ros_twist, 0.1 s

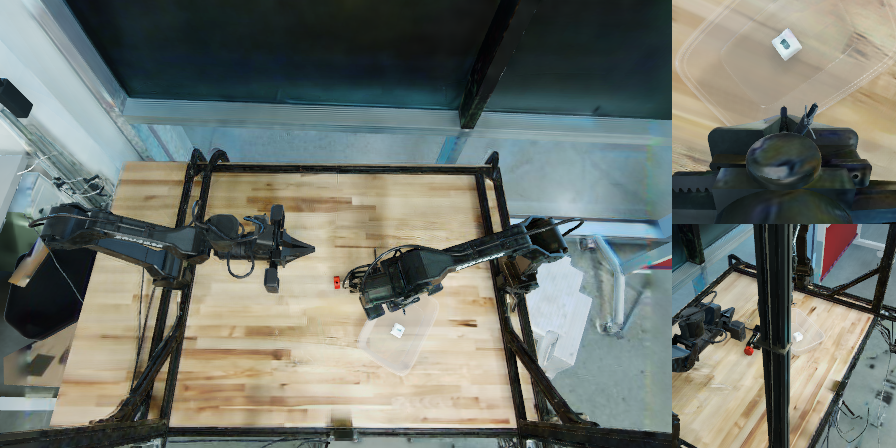R 335 80 118, 1 -1 -100, 92 39 1, 6. Camera 491 300 1041, -1 -42 -91, -100 -1 1

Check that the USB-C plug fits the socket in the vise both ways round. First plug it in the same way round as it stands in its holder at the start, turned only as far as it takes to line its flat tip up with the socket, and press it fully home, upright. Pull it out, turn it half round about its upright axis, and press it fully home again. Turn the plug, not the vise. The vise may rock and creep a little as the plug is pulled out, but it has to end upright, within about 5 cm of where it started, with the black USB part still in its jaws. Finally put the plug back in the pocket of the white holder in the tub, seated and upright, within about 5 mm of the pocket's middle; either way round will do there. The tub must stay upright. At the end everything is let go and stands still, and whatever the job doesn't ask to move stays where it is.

twist: {linear: {x: -0.028, y: 0.076, z: -0.021}, angular: {x: 0.00, y: 0.00, z: 0.76}}
gripper: {position: 0.000}
